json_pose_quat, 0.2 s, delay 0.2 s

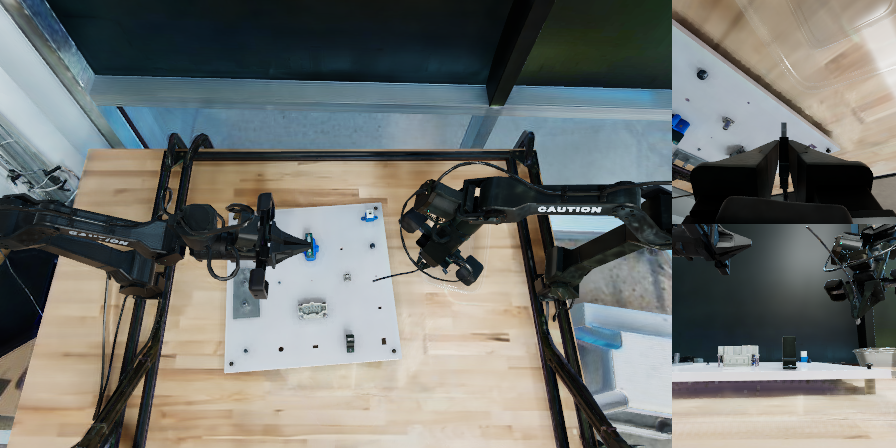R 306 -23 135, 41 25 -88, -70 70 -14, 7. Camera 486 304 1036, 0 -42 -91, -100 1 0
{"arm": {"position": [0.306, -0.023, 0.135], "rotation": [0.246, -0.388, 0.888, 0.031], "gripper": 0.007}}

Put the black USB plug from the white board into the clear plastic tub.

{"arm": {"position": [0.226, -0.095, 0.120], "rotation": [0.120, -0.527, 0.841, 0.036], "gripper": 0.000}}
